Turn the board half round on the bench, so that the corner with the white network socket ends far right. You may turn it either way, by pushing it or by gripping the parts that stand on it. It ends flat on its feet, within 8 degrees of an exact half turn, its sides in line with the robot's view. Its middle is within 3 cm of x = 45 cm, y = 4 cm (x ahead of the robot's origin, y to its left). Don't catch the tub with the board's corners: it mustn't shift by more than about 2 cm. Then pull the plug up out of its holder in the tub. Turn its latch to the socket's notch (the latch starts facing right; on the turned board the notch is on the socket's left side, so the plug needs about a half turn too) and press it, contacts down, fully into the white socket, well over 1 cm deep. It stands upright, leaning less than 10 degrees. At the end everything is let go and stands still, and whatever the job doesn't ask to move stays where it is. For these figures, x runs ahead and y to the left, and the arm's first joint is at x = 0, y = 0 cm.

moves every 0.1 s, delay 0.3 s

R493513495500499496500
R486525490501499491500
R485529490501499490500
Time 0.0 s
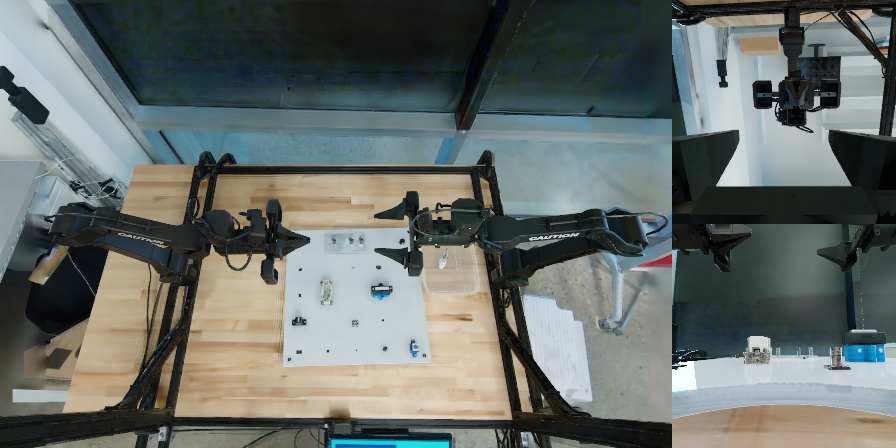C565 R522688331400508503497497400080

R485528490501499490500
R483530489500499490500
R484528489500498491500
R485529489500499490500
R484531488501499489500
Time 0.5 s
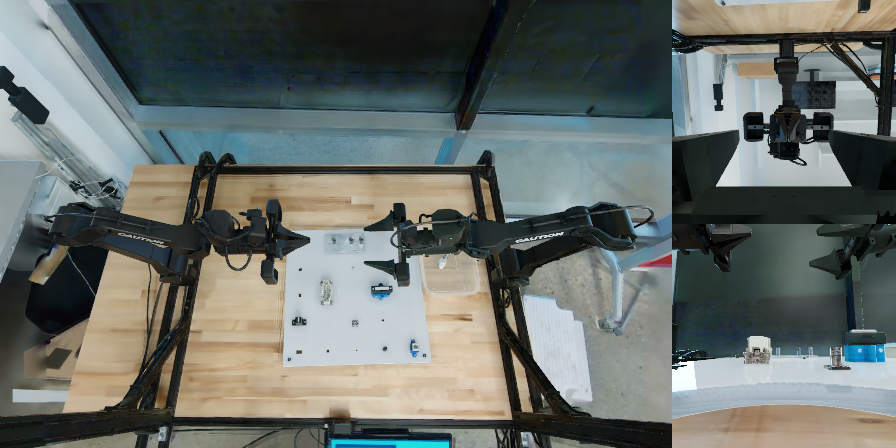C565 R516700327403522501499499400080

R485527489501499490500
R485529490500499490500
R484530489500498490500
R485528489500498491500
R485528489501499490500
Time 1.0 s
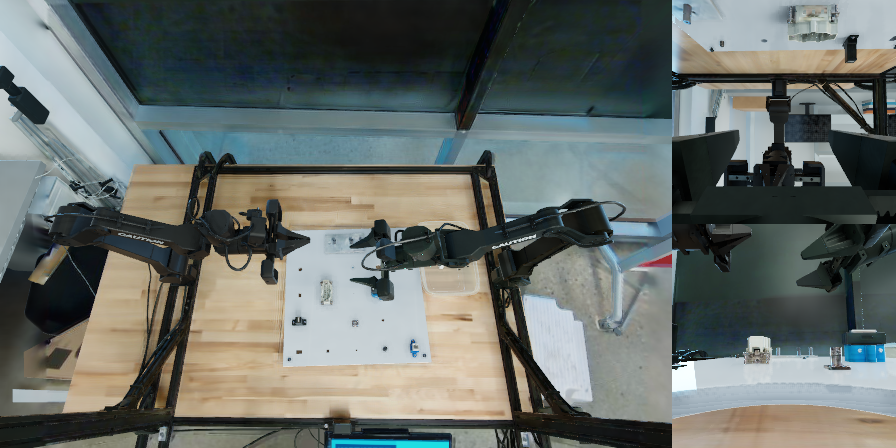C565 R508714321408539499501500400080

R485529489501499490500
R486527490501499491500
R491517494500499494500
R493513495500499495500
R493513495500499495500
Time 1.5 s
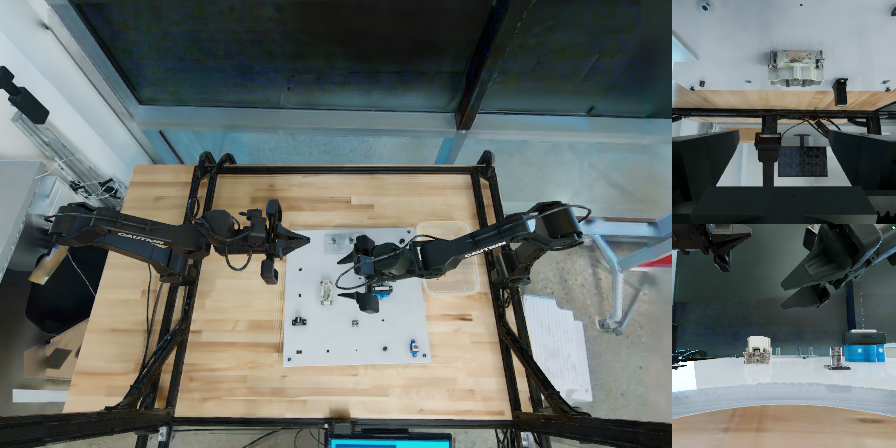C565 R501728316416554498503501400080

R493514495500499496500
R495511495500500496500
R496509496500500497500
R496507498
R497507499500500498500
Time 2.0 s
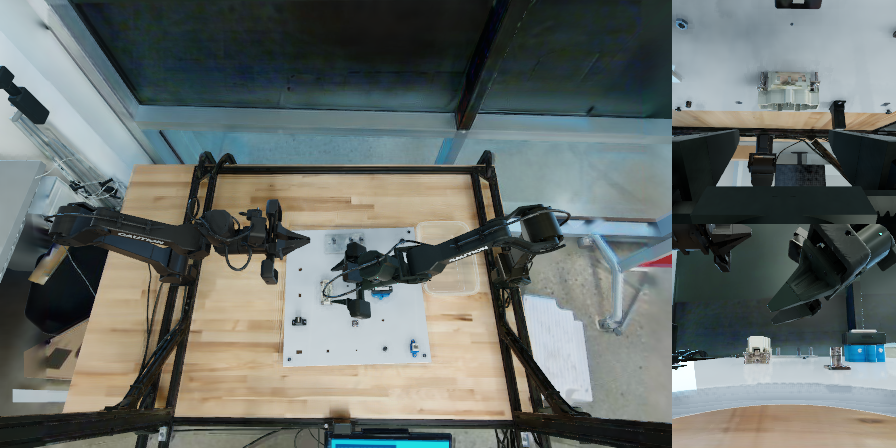C565 R498735313420561497505501400080

R497506498
R497506498500499497500
R497506498
R498504498
R500503499
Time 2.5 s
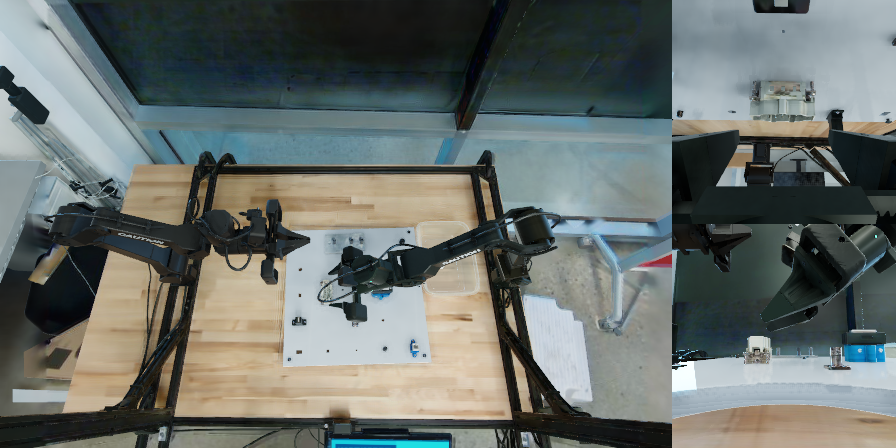C565 R496739312423563497505501400080

hold
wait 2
R496511500
R492521501500501499500
R489525501
R489523501
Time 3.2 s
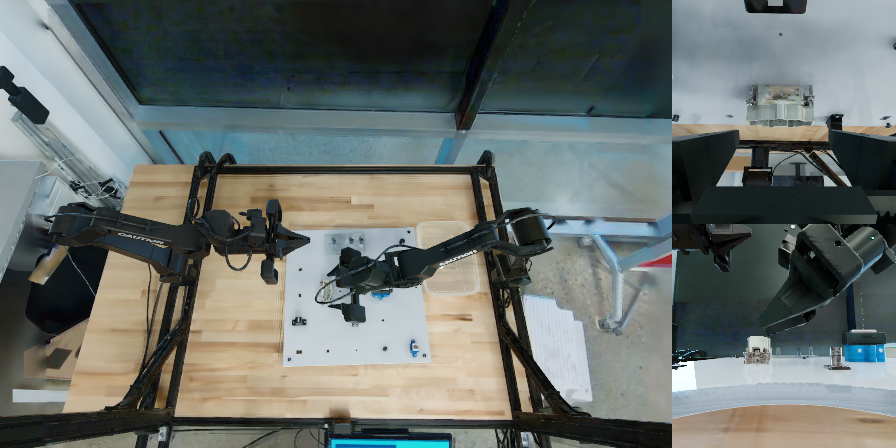C565 R495740312424564497505501400080

R493514501
R497505501
hold
hold
R500500500500500500460
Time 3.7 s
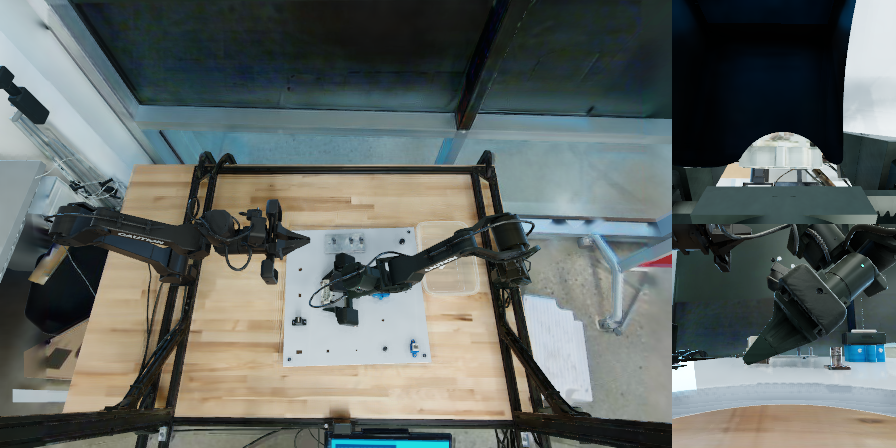C565 R492750312424565497505501400080

R500500500500500500460
R500500500500500500460
R500500500500500500460
R500500500500500500460
R500500500500500500460
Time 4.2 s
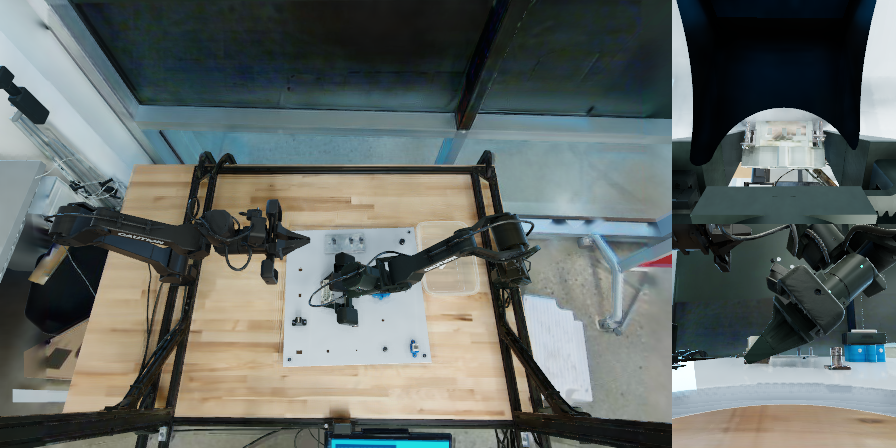C565 R491750312424565497504501400063

R489495508500494500490
R477490516501487500490
R479490514500489501490
R478493516501490501490
R473492518501488502490
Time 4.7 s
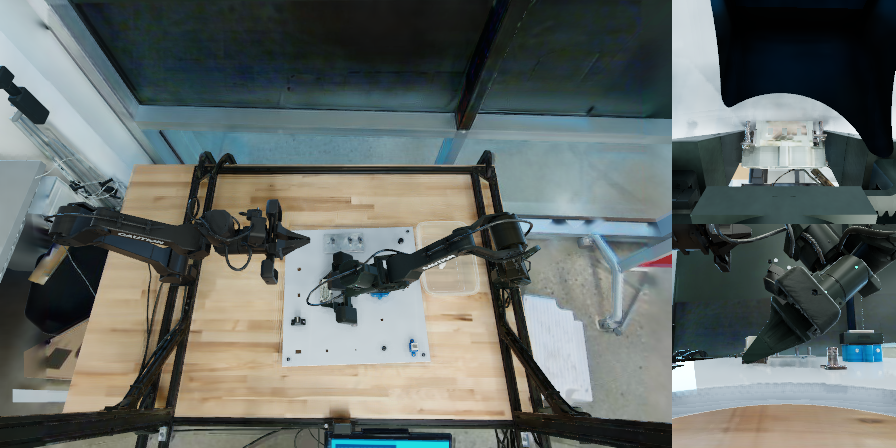C565 R489750314425566493509500400063

R477492516500490502490
R482492517501487502490
R482492520501483502490
R485492513501479502490
R490492501501479502490
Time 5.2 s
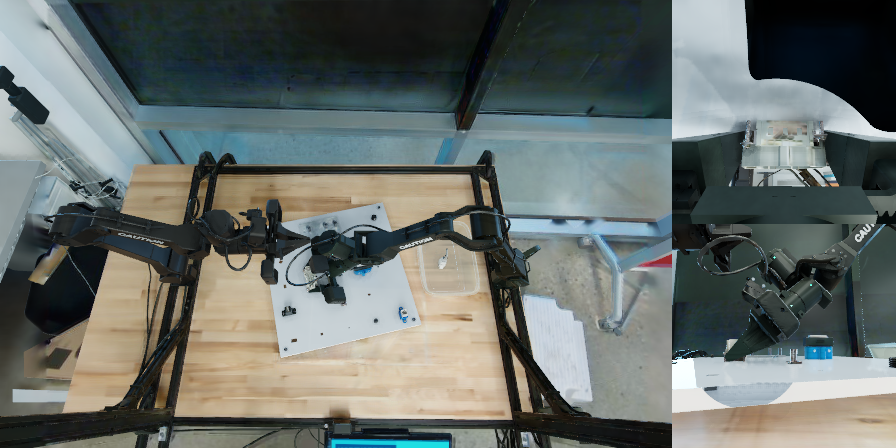C565 R479750322429567479528500404063

R496492489501479502490
R500492486500478502490
R505492486500478502490
R507492488500478502490
R510491488500479502490
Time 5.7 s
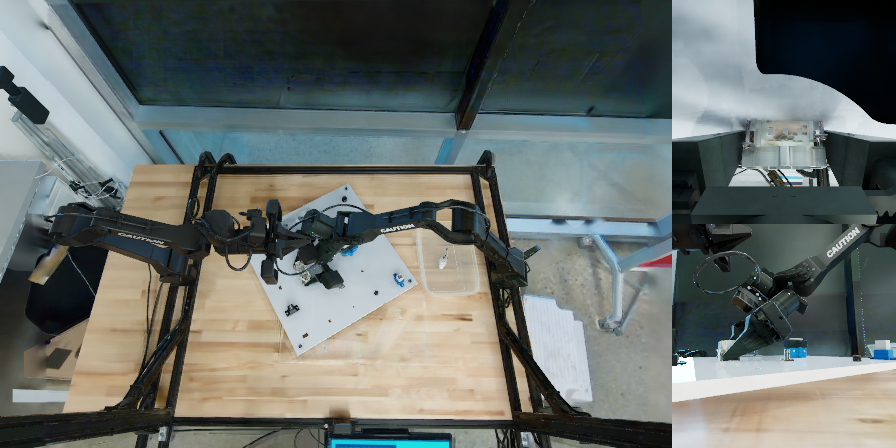C565 R474750324440568457558500419063

R512491489499479502490
R516491490500479502490
R519491491500478502490
R523491491499479502490
R526491491499479502490
